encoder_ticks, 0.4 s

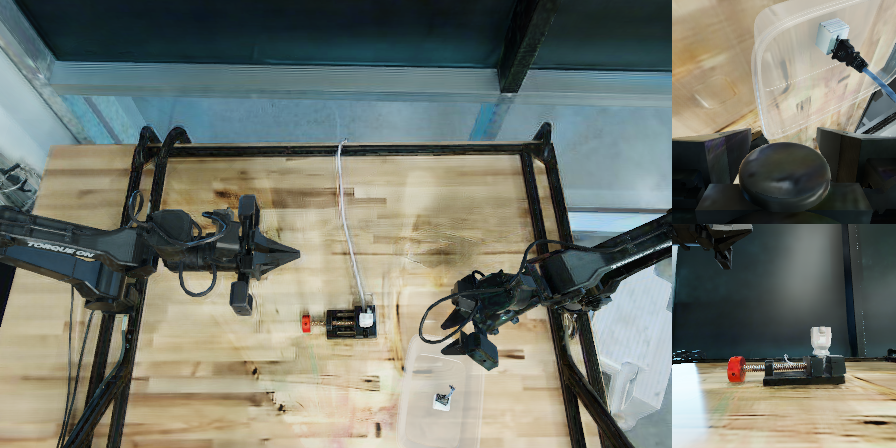R joints 16 60 21 -7 -5 38, 269 96 90, 65 29 -70, 15 86 49, 57. Camera 469 297 1031, 1 -42 -91, -100 0 -1
2232,2725,2289,1973,1988,2478,57

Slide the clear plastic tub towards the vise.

2263,2770,2260,2050,2011,2499,54
